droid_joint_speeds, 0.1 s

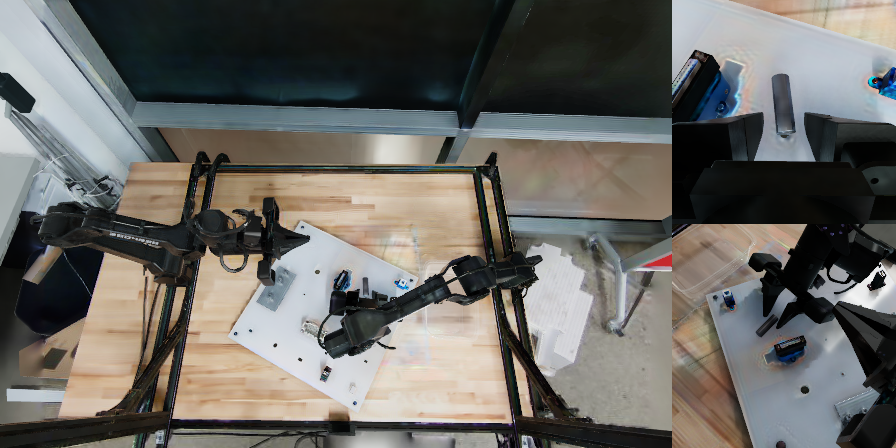R joints 23 138 106 -79 37 -55, 395 49 46, -3 -67 -75, -100 8 -4, 33. Camera 469 303 1037, 1 -42 -91, -100 -1 0

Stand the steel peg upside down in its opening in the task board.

[-0.29, -0.30, -0.05, 0.10, -0.70, 1.04, 0.57]
